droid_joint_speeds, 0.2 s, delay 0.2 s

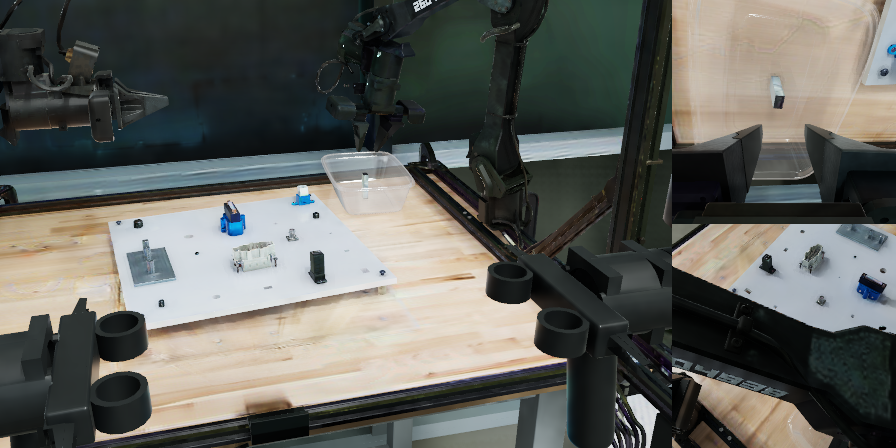R joints -60 86 59 -51 -4 24, 161 -248 111, 17 -14 -98, 98 13 15, 33. Camera 556 1041 523, -23 -89 -39, -97 25 -1

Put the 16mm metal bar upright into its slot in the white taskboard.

[0.00, 0.21, 0.11, -0.10, 0.06, 0.15, 0.60]
